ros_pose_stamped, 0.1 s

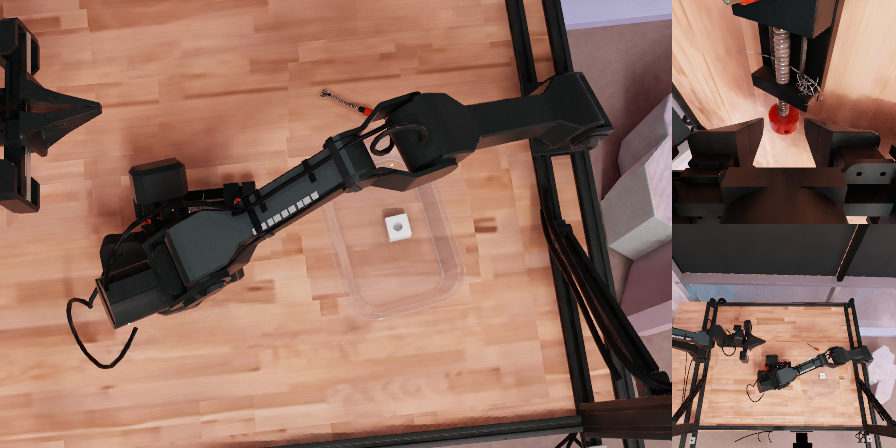R 533 62 29, 39 -55 -74, 2 81 -59, 42. Camera 336 342 1095, -3 -23 -97, -99 11 0
pose: {position: {x: 0.5330, y: 0.0621, z: 0.0291}, orientation: {x: -0.053, y: 0.930, z: -0.307, w: 0.193}}
gripper: {position: 0.0417}

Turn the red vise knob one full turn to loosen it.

pose: {position: {x: 0.5327, y: 0.0607, z: 0.0283}, orientation: {x: -0.052, y: 0.935, z: -0.293, w: 0.192}}
gripper: {position: 0.0213}
